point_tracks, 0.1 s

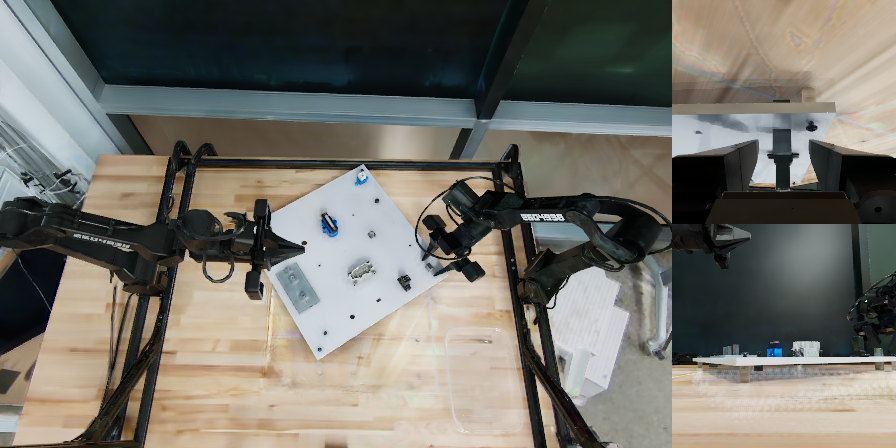R 235 102 1060, -59 64 48, 53 76 -37, 43. Camera 1050, 1 -43 -90
0: (467.9, 234.7, 1.002)
1: (423.9, 255.5, 1.072)
2: (439.6, 276.0, 1.049)

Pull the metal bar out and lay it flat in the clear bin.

0: (466.7, 235.6, 1.006)
1: (422.8, 256.0, 1.076)
2: (438.6, 276.9, 1.052)
